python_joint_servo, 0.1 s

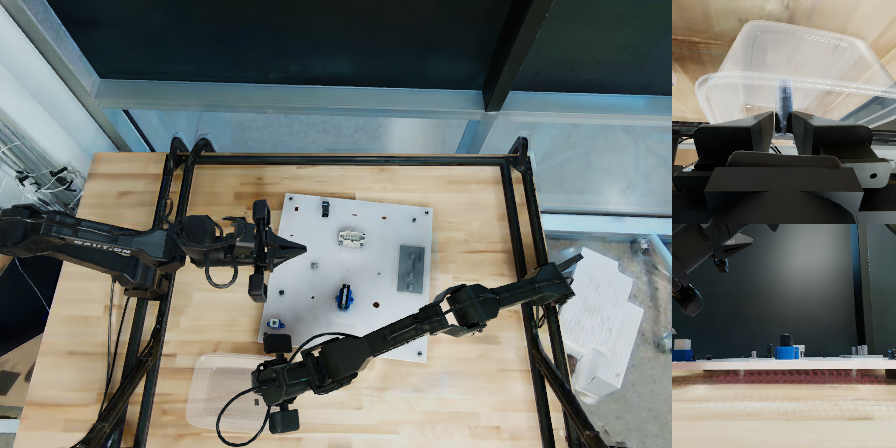R joints 21 153 134 -27 9 9, 637 214 61, 70 9 -70, -14 99 -1, 16. Camera 467 283 1053, 1 -41 -91, -100 0 -1
arm.servo_j([0.365, 2.668, 2.345, -0.476, 0.164, 0.161])
arm.gripper.move(0.016)

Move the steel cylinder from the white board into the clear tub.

arm.servo_j([0.362, 2.682, 2.346, -0.452, 0.156, 0.155])
arm.gripper.move(0.000)
